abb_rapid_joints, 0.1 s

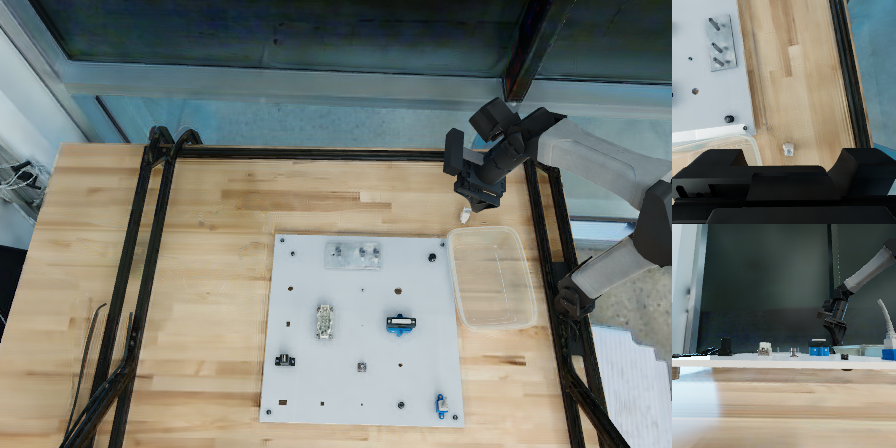R joints -52 88 65 -55 -16 -41, 186 -207 92, 34 2 -94, -15 -99 -7, 44. Camera 484 285 1009, 0 -42 -91, -100 -2 1
MoveAbsJ [-52.2,88.1,64.6,-54.6,-16.4,-41.1], vmax, fine, tool0;
g_MoveTo 44.2;

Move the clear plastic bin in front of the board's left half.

MoveAbsJ [-53.9,95.3,72.7,-70.5,-23.2,-50.7], vmax, fine, tool0;
g_MoveTo 45.5;
